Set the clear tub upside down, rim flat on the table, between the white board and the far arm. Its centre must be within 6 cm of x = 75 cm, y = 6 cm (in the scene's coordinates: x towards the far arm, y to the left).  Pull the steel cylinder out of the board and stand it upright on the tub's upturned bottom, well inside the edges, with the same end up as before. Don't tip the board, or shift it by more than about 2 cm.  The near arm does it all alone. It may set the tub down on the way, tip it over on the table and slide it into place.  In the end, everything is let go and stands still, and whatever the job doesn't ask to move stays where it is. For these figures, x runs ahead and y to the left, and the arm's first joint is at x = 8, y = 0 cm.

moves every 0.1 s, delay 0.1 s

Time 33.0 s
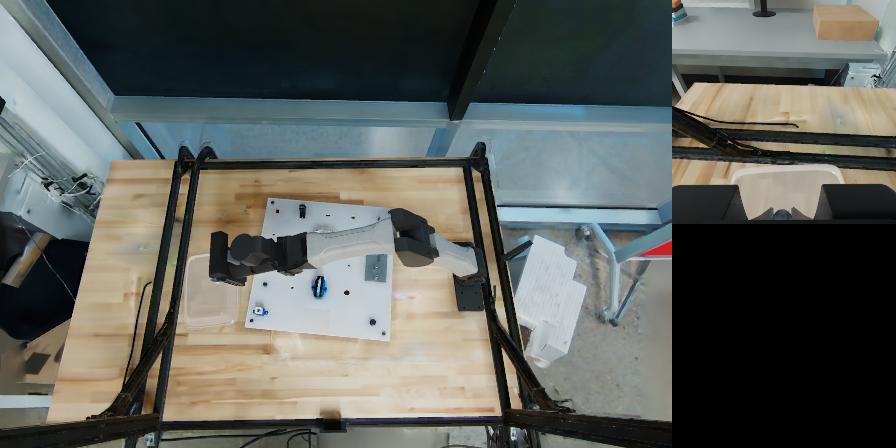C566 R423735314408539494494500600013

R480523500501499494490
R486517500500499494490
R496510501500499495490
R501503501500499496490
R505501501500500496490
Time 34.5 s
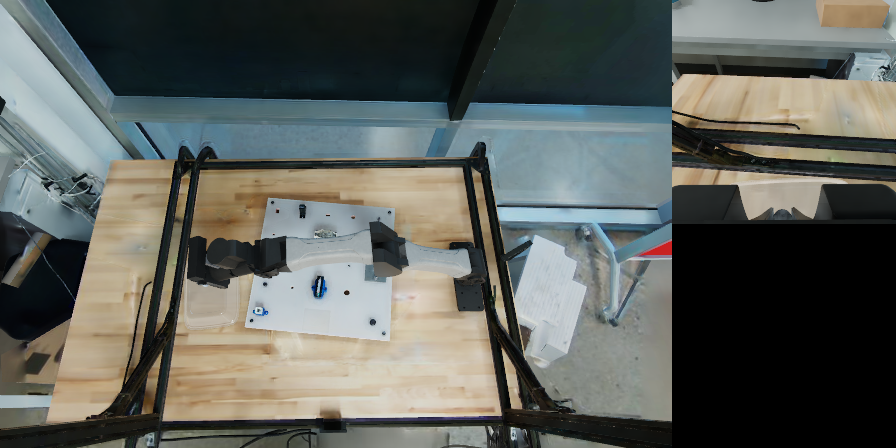C566 R417742314411545494493500600013

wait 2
R500504500
R500507500
R500509500500500499490
R500512500
R499512500500500499490
R499512500
R499514500500500498490
R499513500
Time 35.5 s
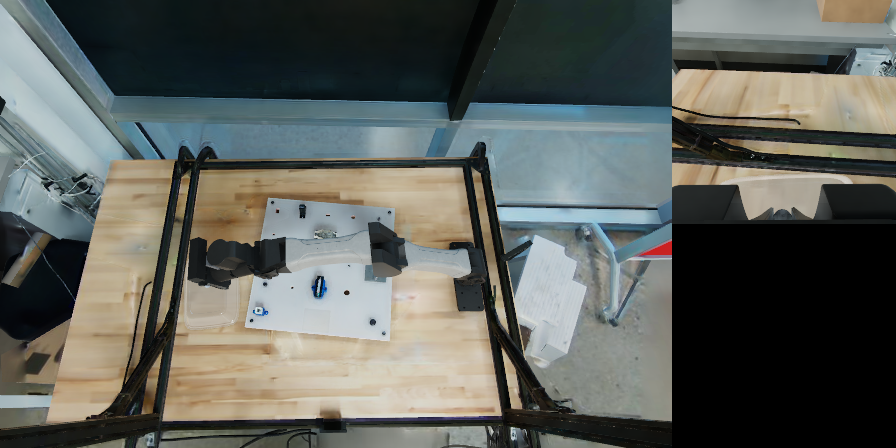C566 R417745314412547494493500600013

R499509500
R499504500
R500507500
R500509500500500499490
R500512500
R500514500500500498490
R500517500
R500519500
R500500500500500500490
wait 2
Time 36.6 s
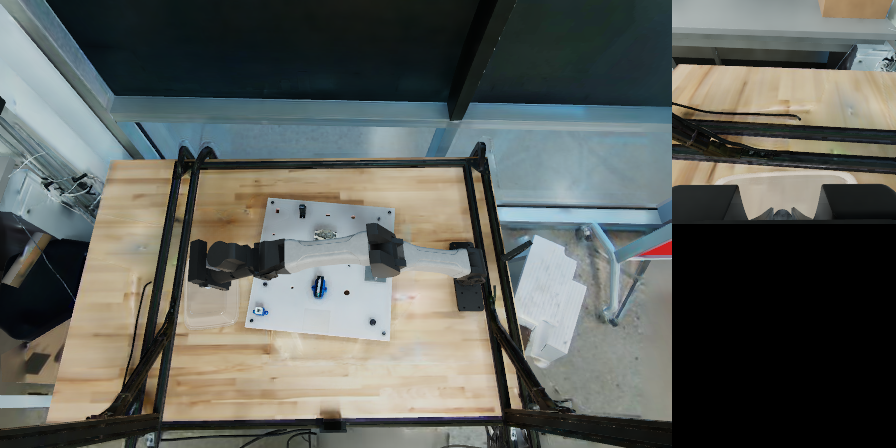C566 R417746314412547494493500600013

hold
R500501500500500500535
R500501500500500500535
R500501500500500500532
R500501500500500500510
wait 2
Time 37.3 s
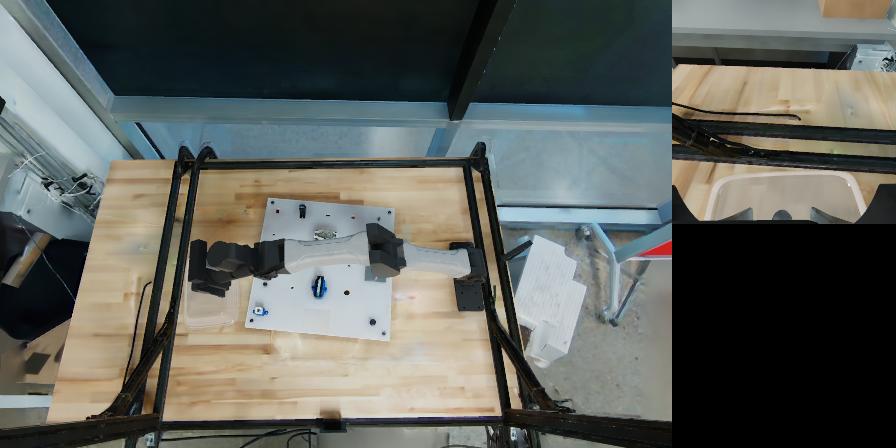C566 R417746314412547494493500600048

hold
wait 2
R504478500500500502505
R507455500500500505505
R521441501500500505514
R534426501500500505511
